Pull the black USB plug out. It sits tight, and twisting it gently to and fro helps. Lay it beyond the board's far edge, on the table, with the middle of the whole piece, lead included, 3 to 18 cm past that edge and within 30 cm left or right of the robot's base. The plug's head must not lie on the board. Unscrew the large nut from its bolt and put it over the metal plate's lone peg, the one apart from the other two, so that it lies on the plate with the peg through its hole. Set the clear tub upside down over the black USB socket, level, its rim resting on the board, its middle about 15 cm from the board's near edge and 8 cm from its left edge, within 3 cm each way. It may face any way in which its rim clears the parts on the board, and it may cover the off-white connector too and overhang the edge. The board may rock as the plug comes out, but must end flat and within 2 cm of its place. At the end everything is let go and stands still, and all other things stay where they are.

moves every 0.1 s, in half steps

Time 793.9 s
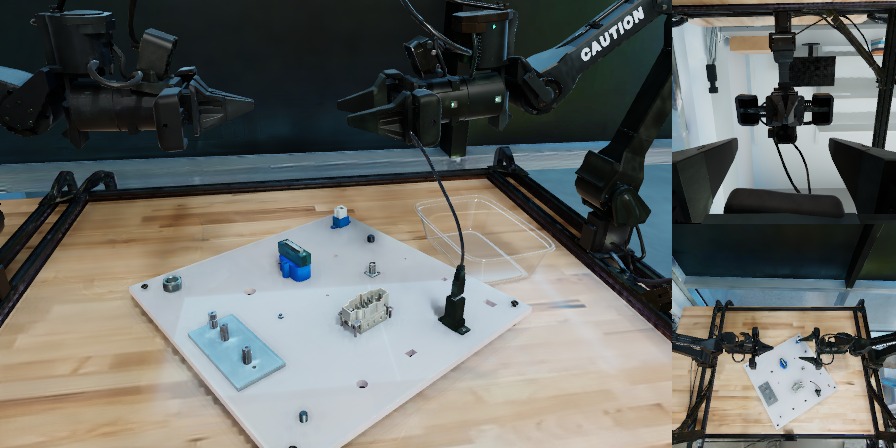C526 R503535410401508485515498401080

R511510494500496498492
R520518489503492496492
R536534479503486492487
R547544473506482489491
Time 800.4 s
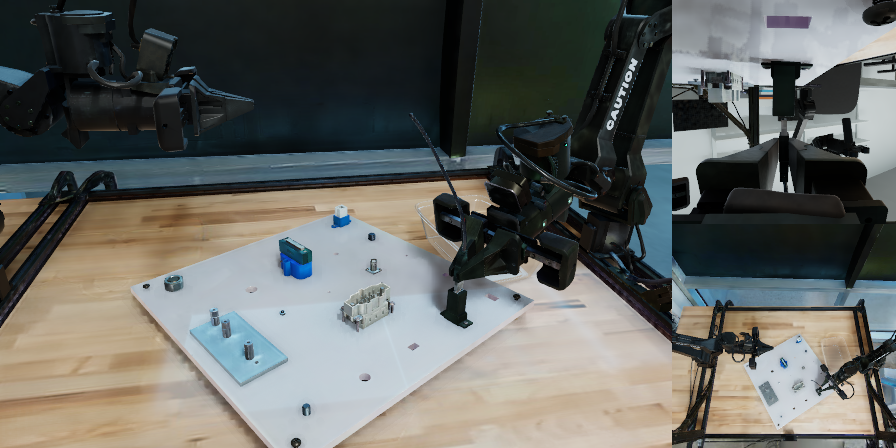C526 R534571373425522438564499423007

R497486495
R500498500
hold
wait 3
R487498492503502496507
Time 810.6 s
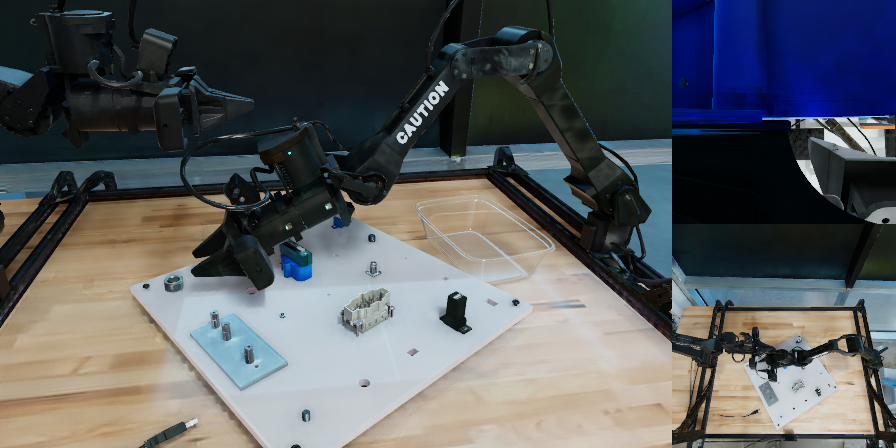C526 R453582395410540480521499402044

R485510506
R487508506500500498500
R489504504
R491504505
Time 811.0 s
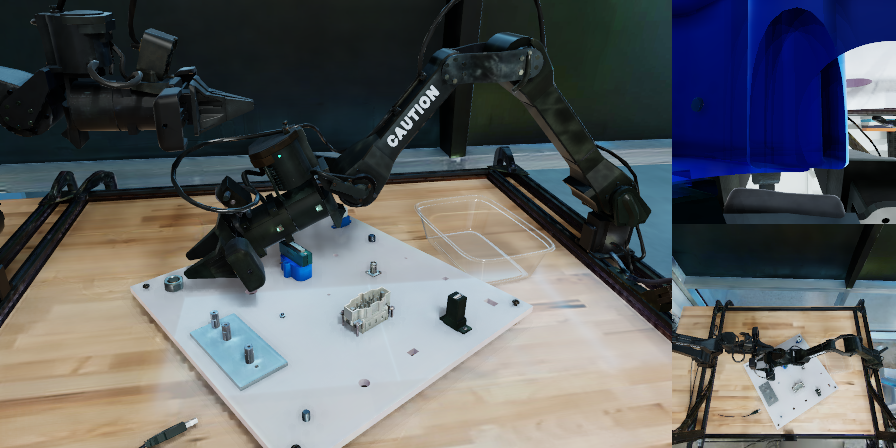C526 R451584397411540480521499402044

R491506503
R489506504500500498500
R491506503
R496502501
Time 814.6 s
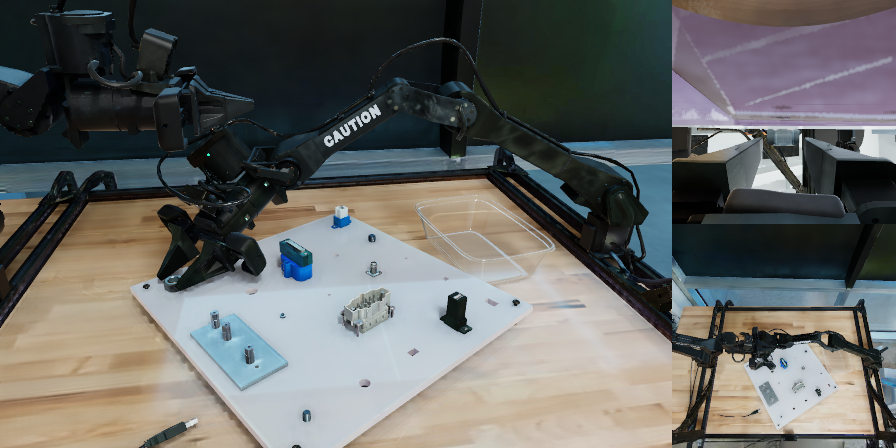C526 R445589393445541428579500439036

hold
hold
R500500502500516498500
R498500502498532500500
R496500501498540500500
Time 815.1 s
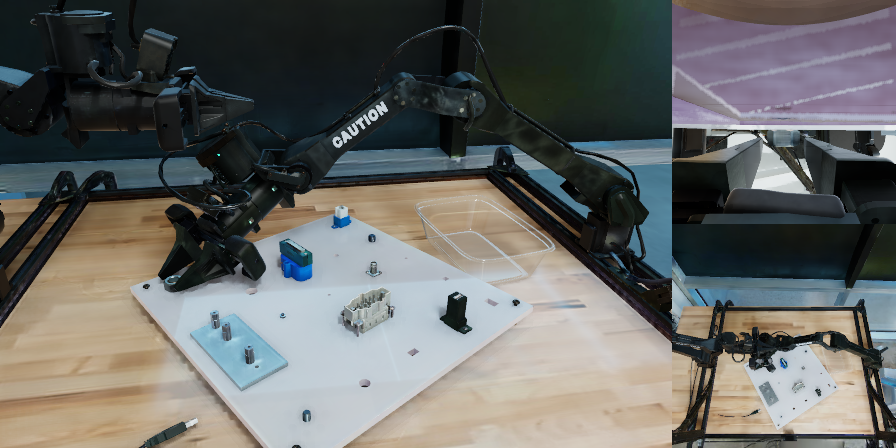C526 R444589394435542436570499429036

R498500502498540500500
R499500504498540500500
R497500506498540500500
R497498506498540500500
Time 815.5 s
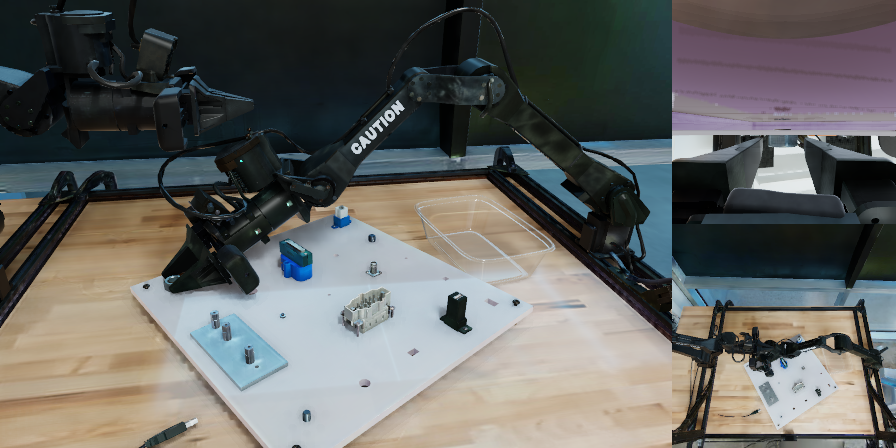C526 R444589394421542456548499412036

R499500504498540500500
R499500504498542500500
R499498504498542500500
R499498504500524500474
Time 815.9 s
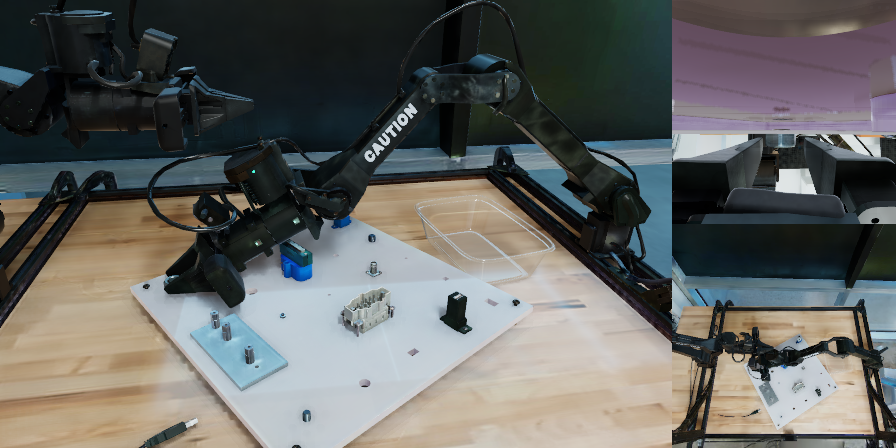C526 R444589395412542479523499403031

R500498502500508502474
R499502504500500500485
R500500498500498500487
R500498500500500500487
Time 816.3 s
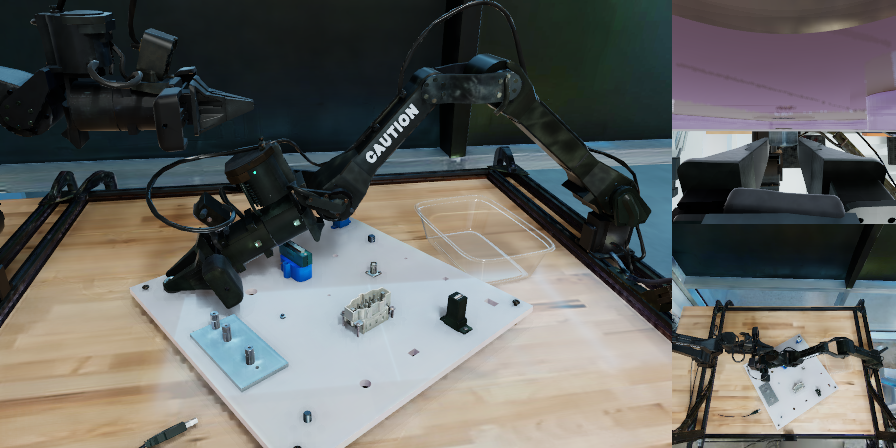C526 R444589395411542480522499402025

R500500502500500500487
R500502500500484500490
R500500498502468500490
R501498496502460500490
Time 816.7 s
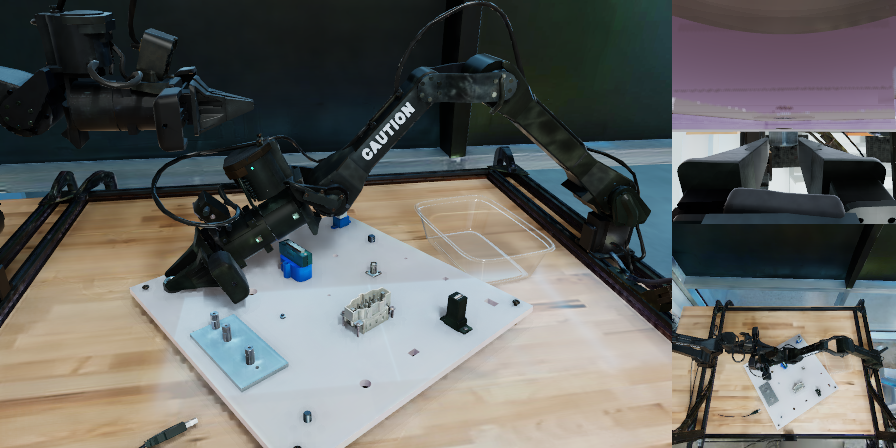C526 R444589394415542468535499406025

R500498498502460500490
R500496500502460500490
R501494496502460502490
R502492498502460502490
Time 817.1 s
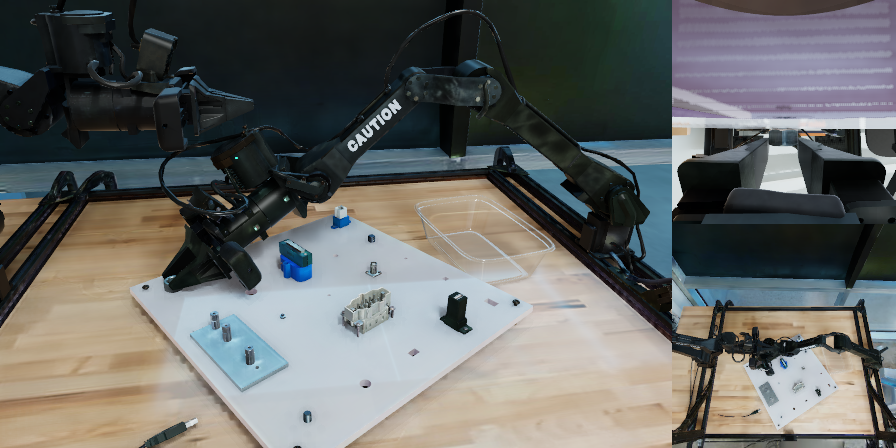C526 R444589394427542446559499419025

R502494498502460500490
R503490496502460500490
R503490496502460500490
R502494500500476500490
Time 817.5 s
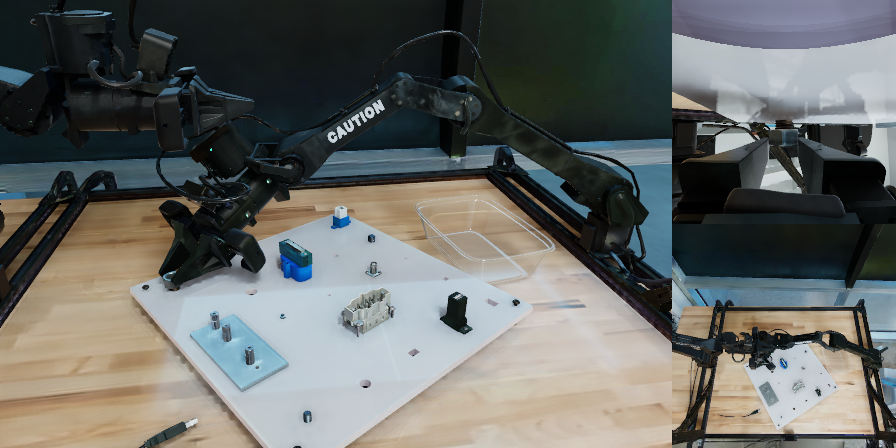C526 R445587393443542429578500438025

R500500500500492500490
hold
hold
hold
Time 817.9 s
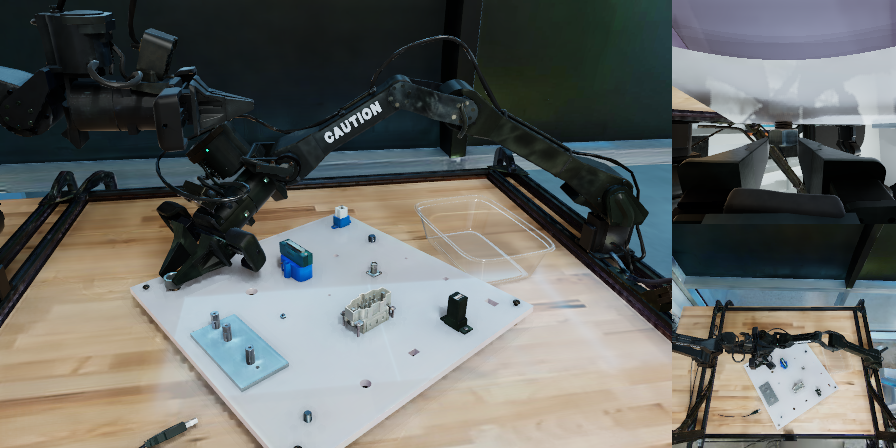C526 R445587393445542428579499439025

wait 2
R500488500495500503490
R500478498491500507490
R502476500489500508490
R500474500489500508490
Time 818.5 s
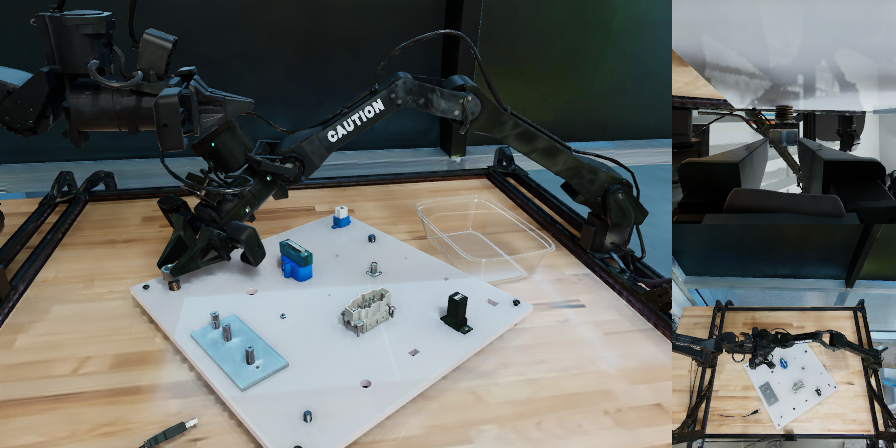C526 R444583393443535426579500439025

R500480500491500507490
R502484500491500507490
R511490492495502503490
R521496481
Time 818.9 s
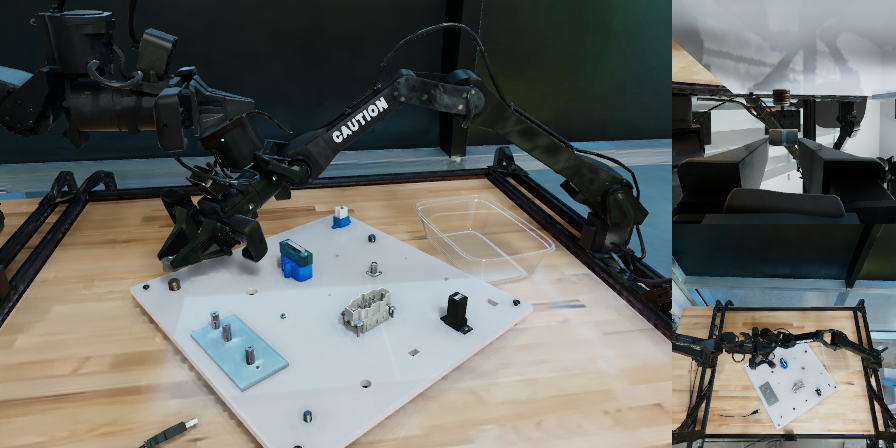C526 R446580393441530425579499438025

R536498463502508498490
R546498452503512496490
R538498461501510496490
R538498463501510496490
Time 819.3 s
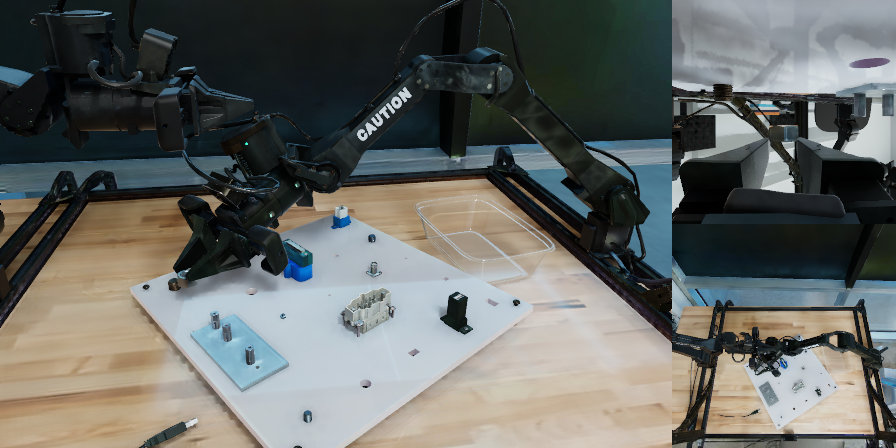C526 R454579384437532429575499434018

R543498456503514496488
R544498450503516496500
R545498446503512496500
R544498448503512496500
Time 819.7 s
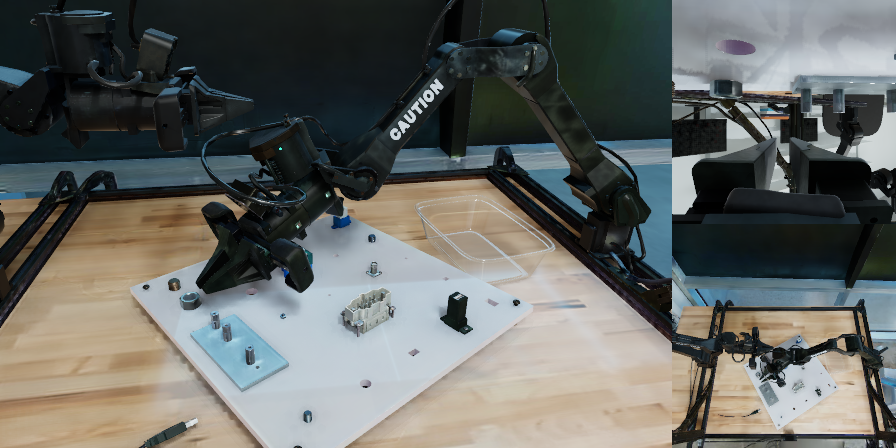C526 R462578374432535436568499427011

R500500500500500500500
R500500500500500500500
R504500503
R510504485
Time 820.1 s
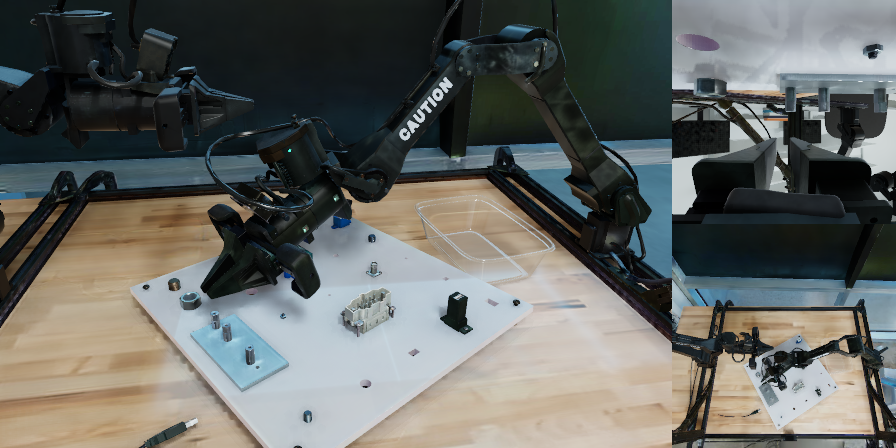C526 R463578372431535437568499426011

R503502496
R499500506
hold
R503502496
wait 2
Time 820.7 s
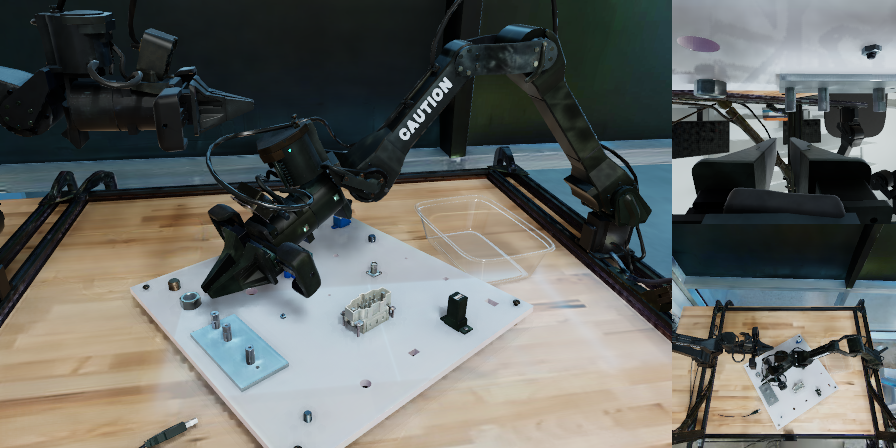C526 R463578373431535437567499426011

hold
hold
hold
R497500506500506500514
R494502511500512498514
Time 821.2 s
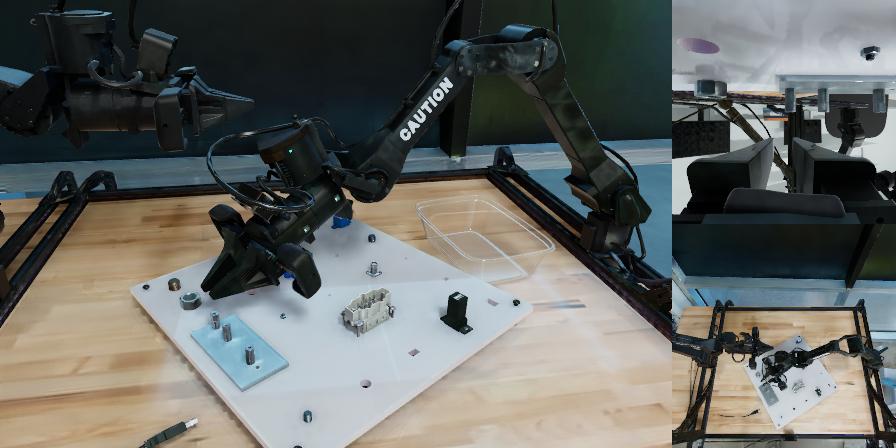C526 R463579373430536438566499425020

R487502520503522496524
R484502528503530494517
R481506531501538494511
R481508531501540492500
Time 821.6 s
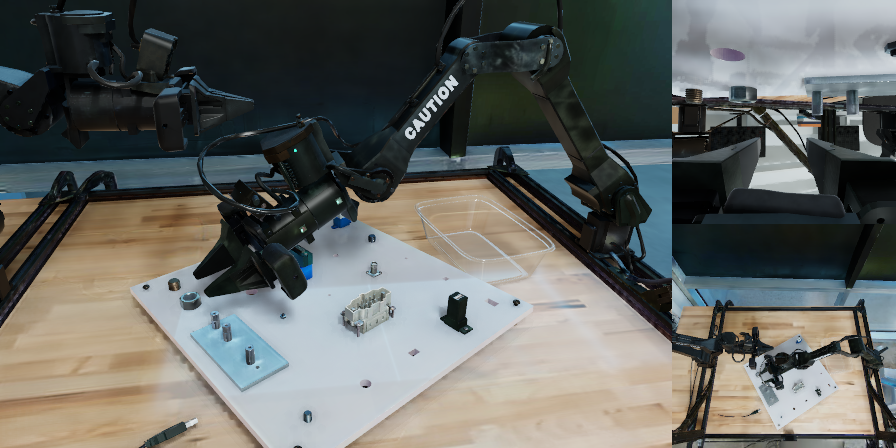C526 R460579379419539456548499412041

R489506519501524494500
R490508515501522494500
R488506514501524494500
R490510513503524494500
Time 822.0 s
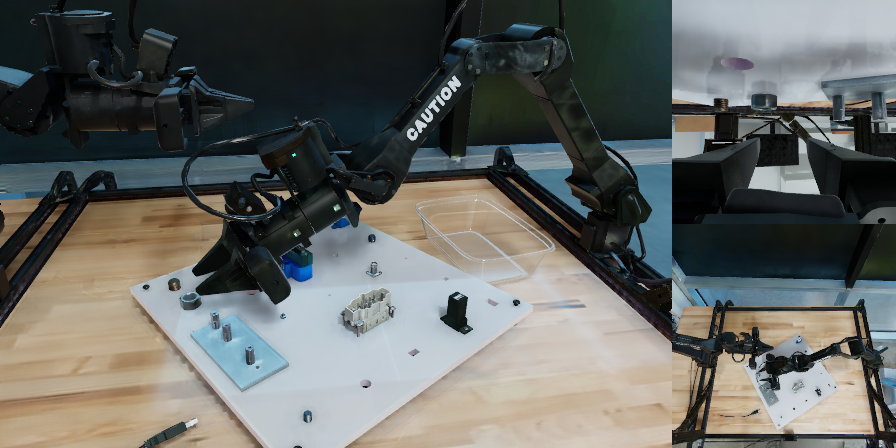C526 R458581382415543471532499405041

R492510511501520496500
R493508509501518496500
R493506509501518496500
R493510507501518494500
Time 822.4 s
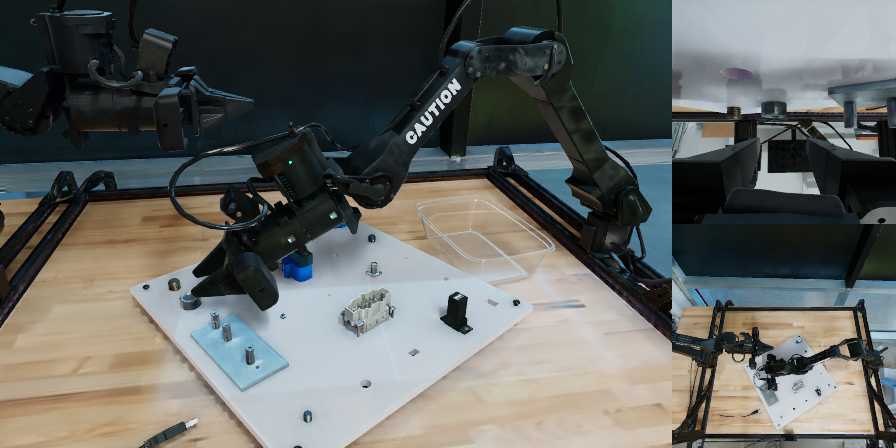C526 R456583384413546482520499402041

R493506509501516496500
R495508507501514496500
R497504504500508498500
hold
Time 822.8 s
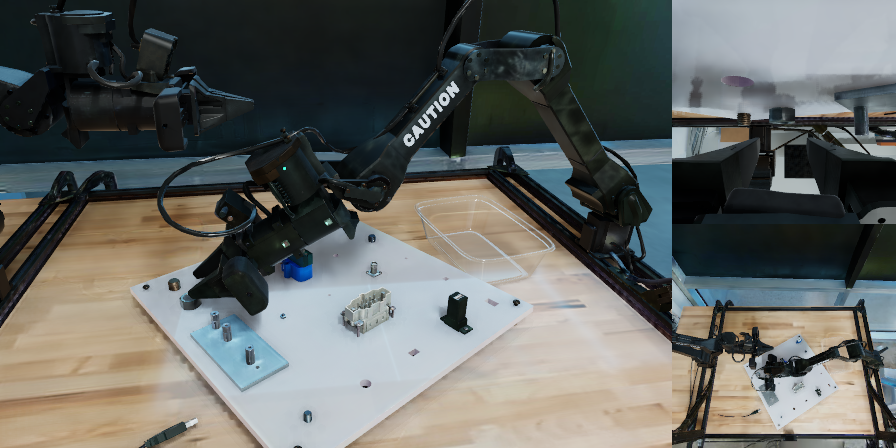C526 R456584385413548490511500401041

hold
hold
R494510497
R488518496
R486522496
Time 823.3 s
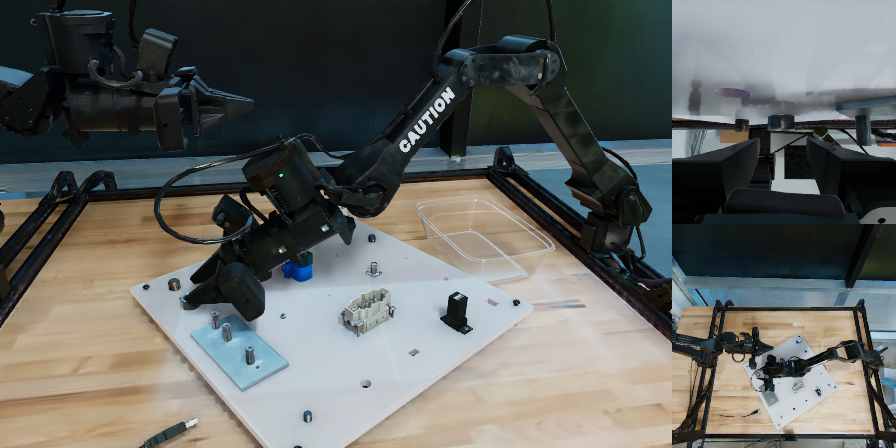C526 R454586385413548490511500401041

R486522498
R488516498
R492514499
R496506499
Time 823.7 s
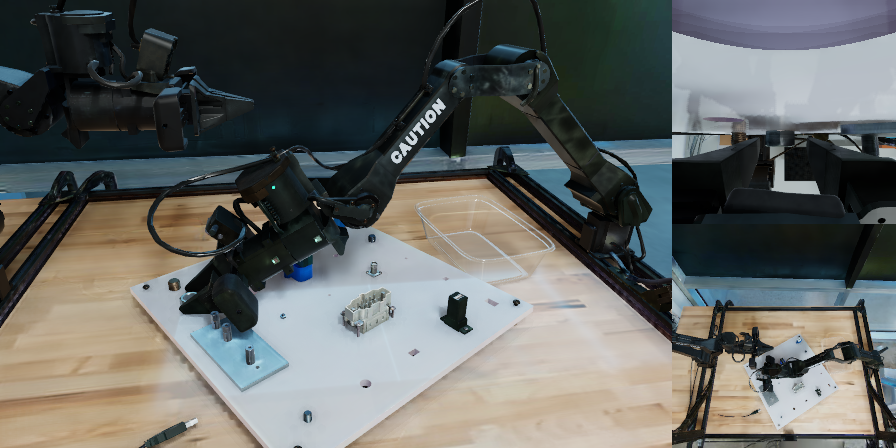C526 R452589385413548490511499401041

R498504498
R500502500500500500468
R500502500500500500468
R500500500500500500480
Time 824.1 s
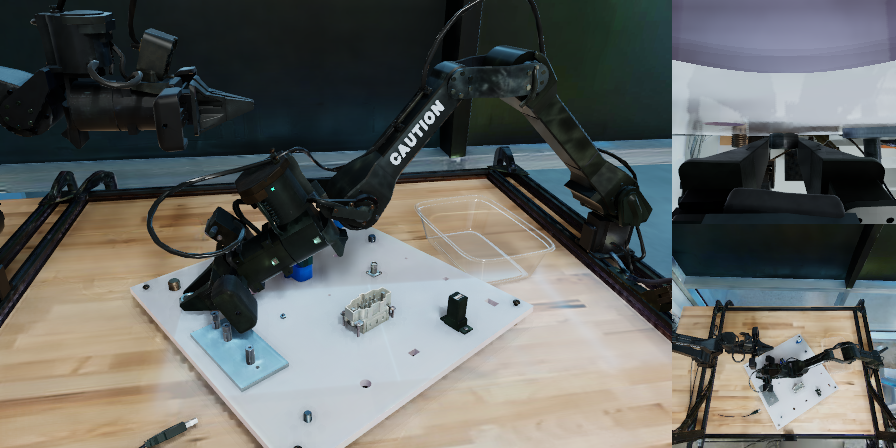C526 R452590385413548490511499401024

R500500500500500500487
R500500500500500500487
R500500500500500500487
R500494500
R500486500
R503472496
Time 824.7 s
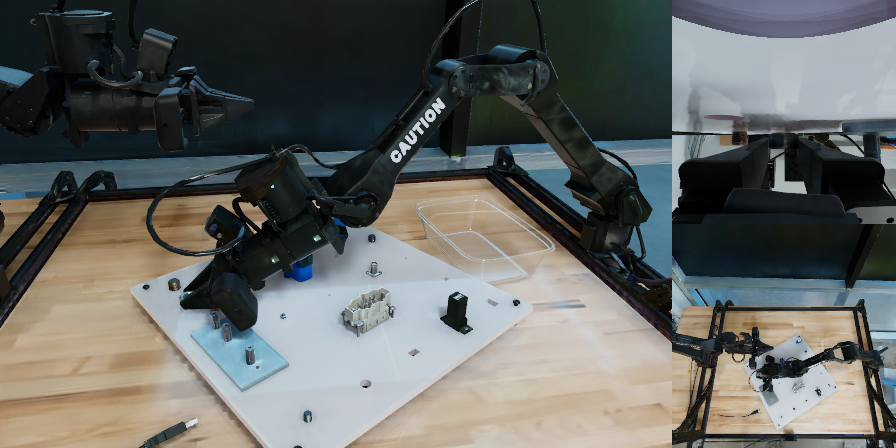C526 R452588385413548490511499401024

R507464495500496500490
R517462480500490502490
R529466470500486502490
R539476455500480502490
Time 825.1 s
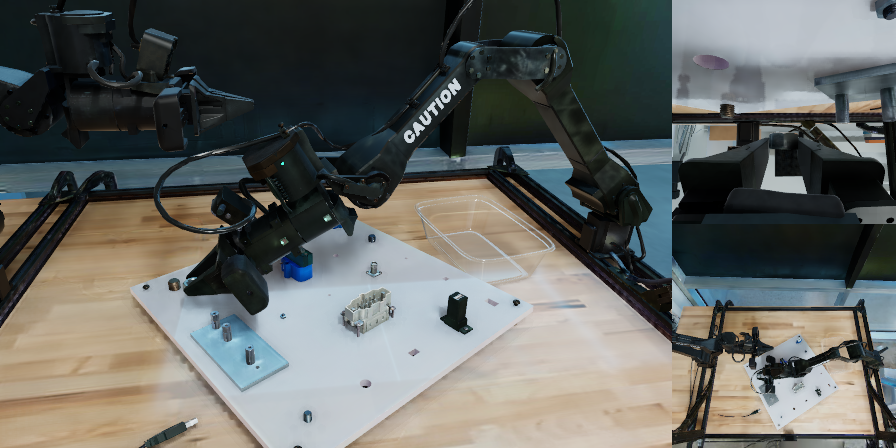C526 R456581380414547483518499402024

R547484445500476502490
R532494460500482502490
R532498460502482500490
R540498452502478500490
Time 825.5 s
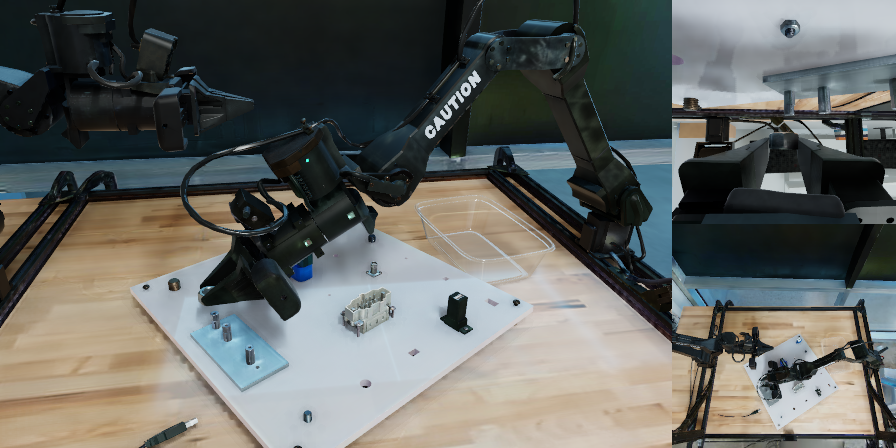C526 R463579372416547472531499405024

R534500461502482500490
R532500460500484500490
R532502464500486498490
R532504464500486498490
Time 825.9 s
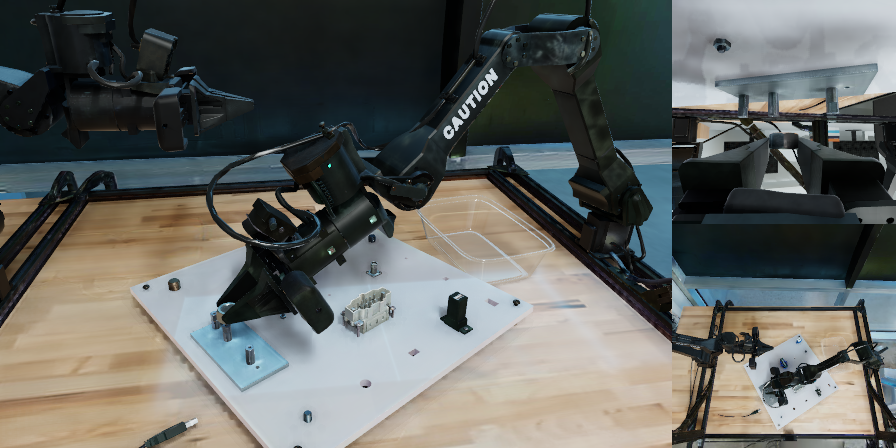C526 R470579363420547462542499409024

R520502475500492500490
R515504482500496500490
R515502482500496500490
R515504484
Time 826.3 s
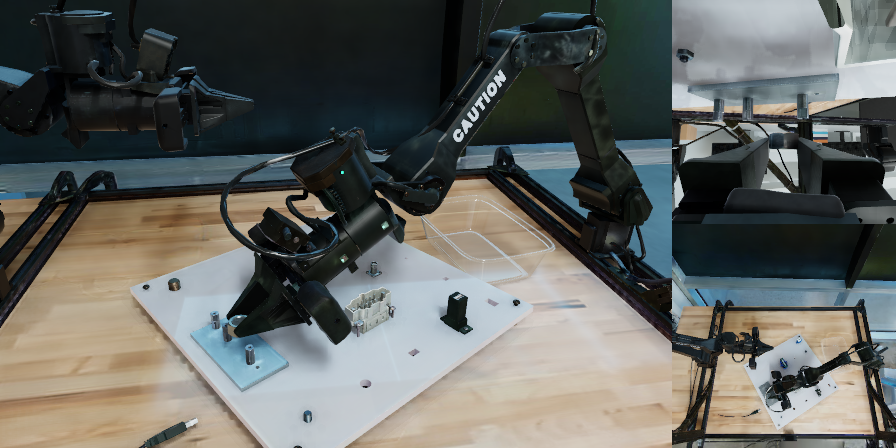C526 R474580359422548459546499411024

R512504486500496498490
R509502491
R507502493
R505502493
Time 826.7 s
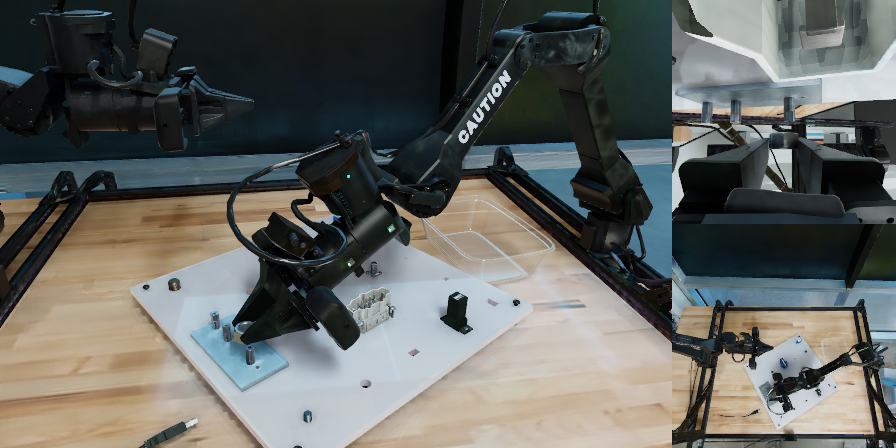C526 R475581357423548458547499412024

R505502493
R507502493
R507504493
R505504495
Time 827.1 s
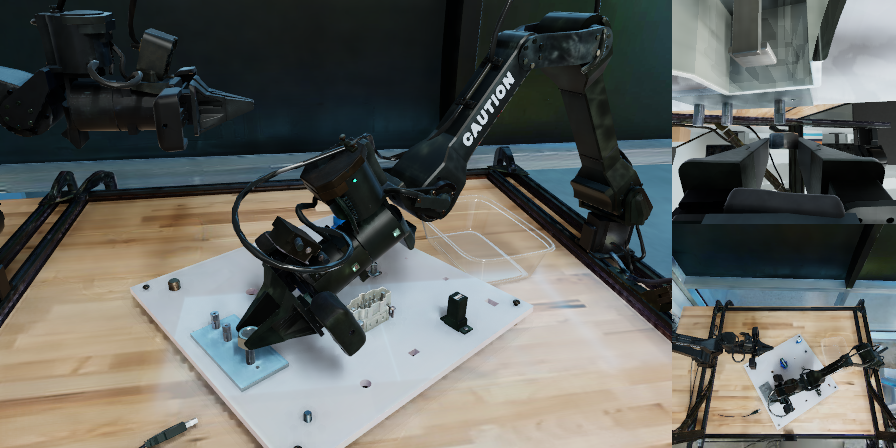C526 R476581356423548458547499412024

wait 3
R499504504
R497508506
R497514504
R498516502
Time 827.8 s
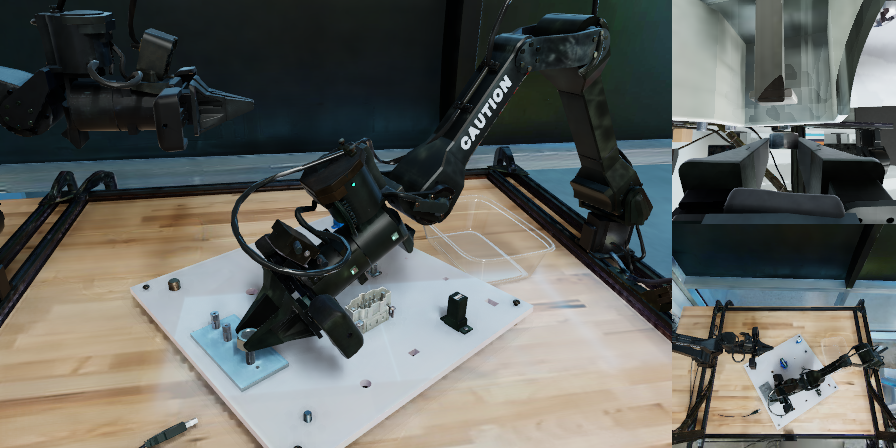C526 R476583356423548459547499412024

R500516498
R500516498
R500516498
R500512500
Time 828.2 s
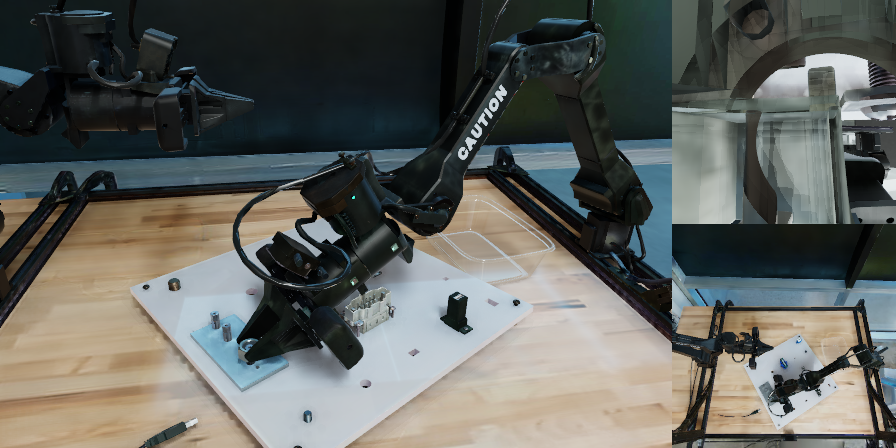C526 R476586356423548458547499412024

R500510500
R500512500
R500512500
R500506500
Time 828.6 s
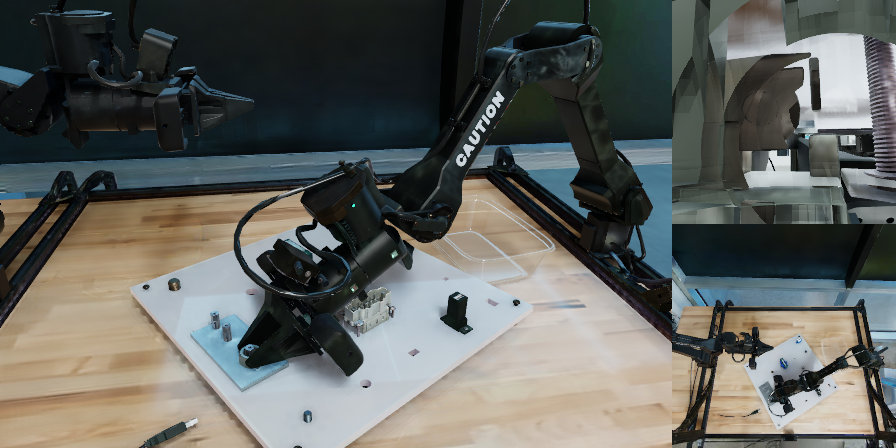C526 R476588356423548458547499412024

hold
hold
hold
R500500500500498500517
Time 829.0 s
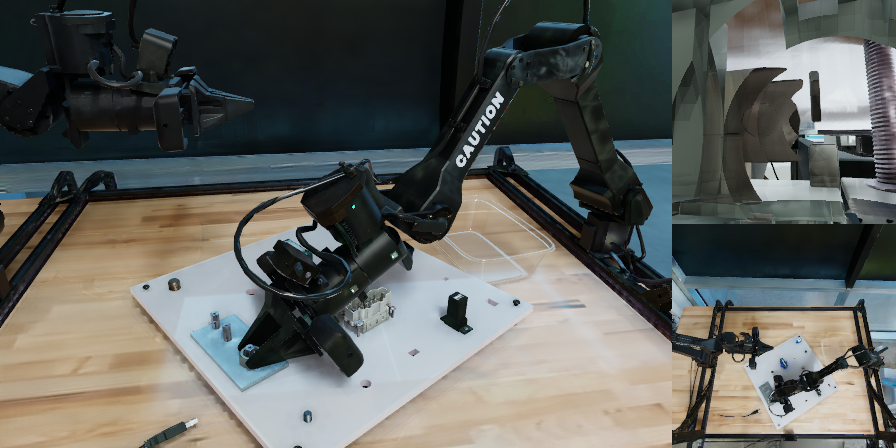C526 R476588356423548458547499412025

R500500500500498500517
R500500500500500500513
hold
hold
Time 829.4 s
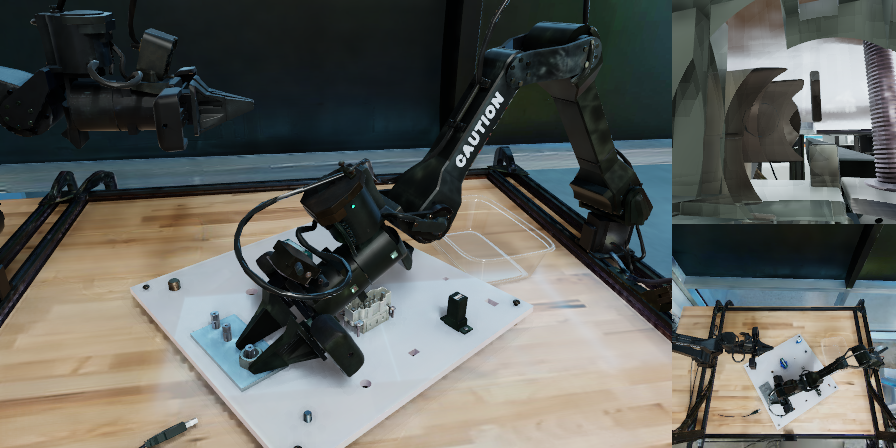C526 R476588356423548458548498412039

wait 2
R503490505
R509478507
R528460518505502497500
R544448527509504491500
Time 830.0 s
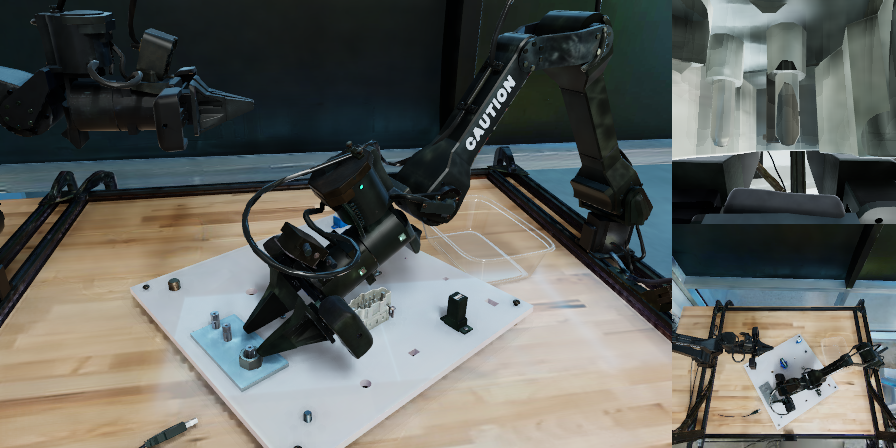C526 R480582358424550459547499412039

R554452531512506488506
R558460529515506484506
R558464529515508484500
R535480520510504489500
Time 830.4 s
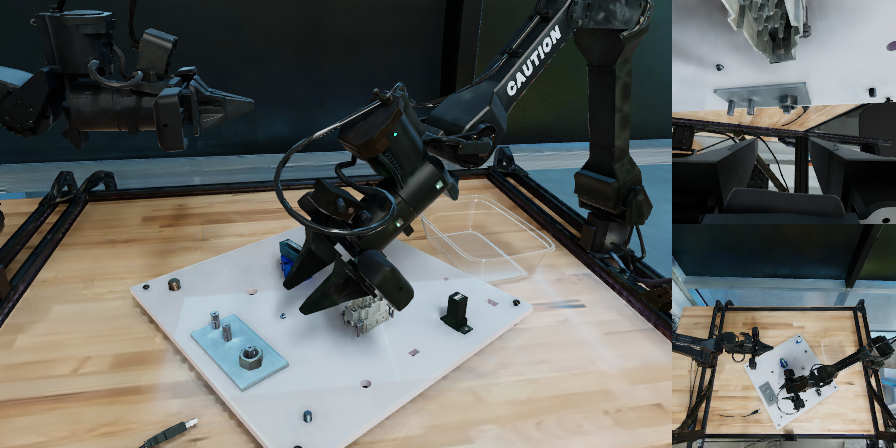C526 R490574364427561468543504410044

R535480520510506489500
R549474526512506486500
R560464530515508484500
R540476518510506489500
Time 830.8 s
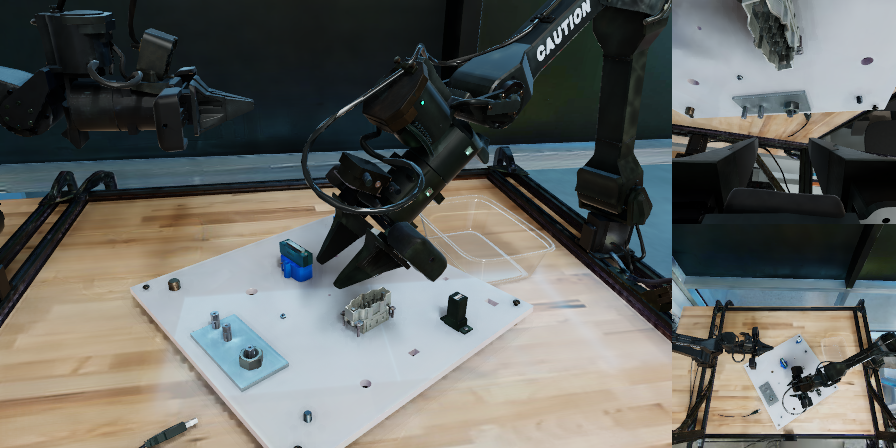C526 R499569368432569475540507409044

R539478520512506490505
R551476526514506486505
R560468530515508484500
R538480518510506489500
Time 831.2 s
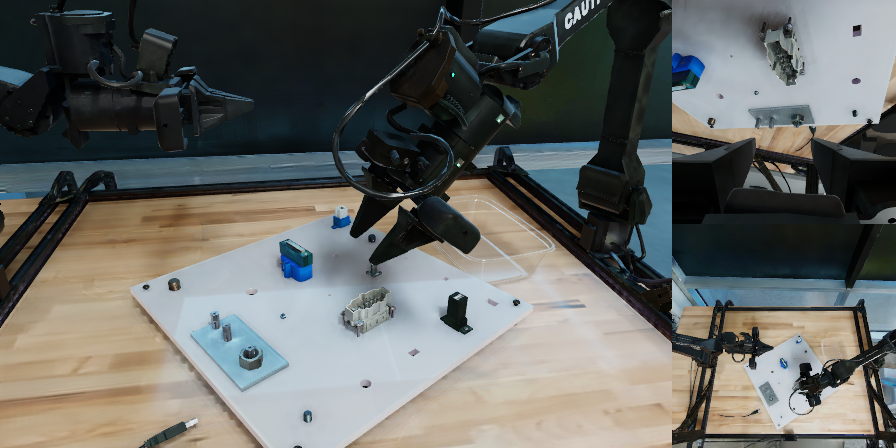C526 R509563373438577486537512408049

R541492521510504489500
R557498527512506488500
R570498533515508484500
R568504531515508484500
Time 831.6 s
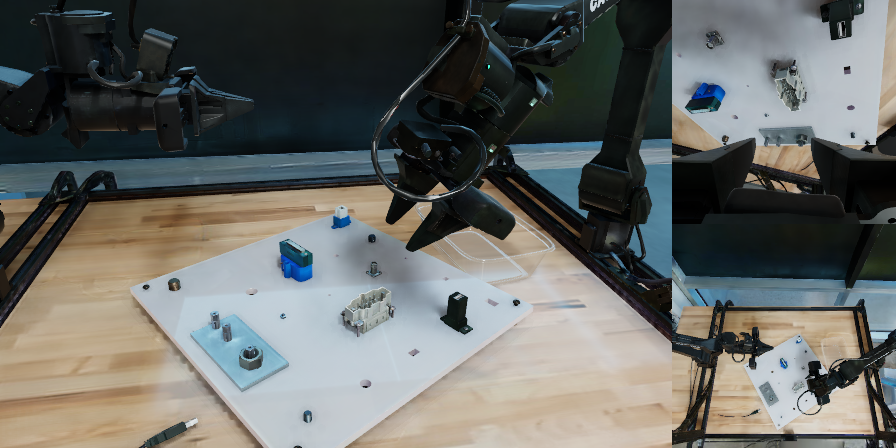C526 R520562378445583495534517408049

R568512531515508484500
R568514531514508486500
R545510521509504491500
R545508521510504489500
